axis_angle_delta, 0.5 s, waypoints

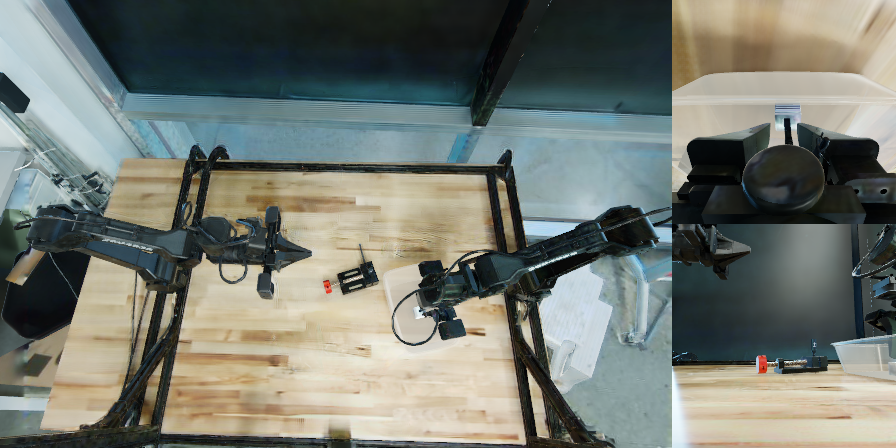R 257 58 41, 40 10 -91, -24 97 0, 27. Camera 465 287 1027, 2 -42 -91, -100 -3 -1

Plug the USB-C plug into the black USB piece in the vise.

position: 0.0 0.0 -0.1; rotation: -0.13 0.76 0.63 0.5; gripper: 0.0
